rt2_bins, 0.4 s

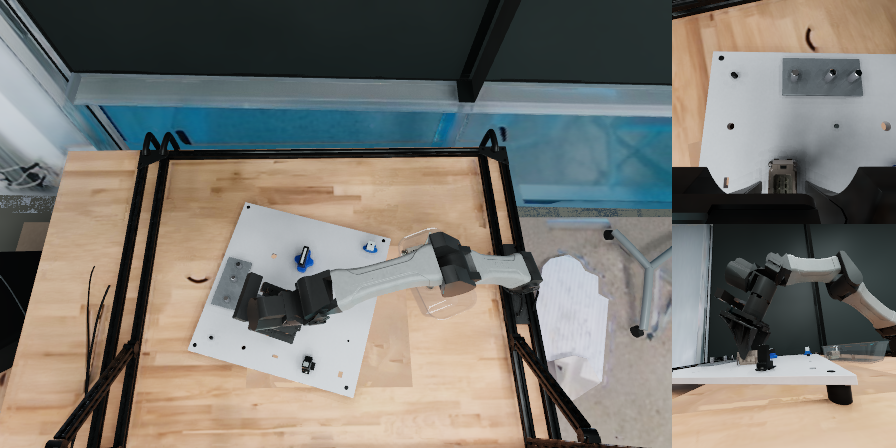R 548 99 57, 48 -13 -87, -26 -97 1, 51. Camera 447 301 1057, -1 -40 -92, -100 1 1

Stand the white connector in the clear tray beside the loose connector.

0 128 128 129 127 127 126 184
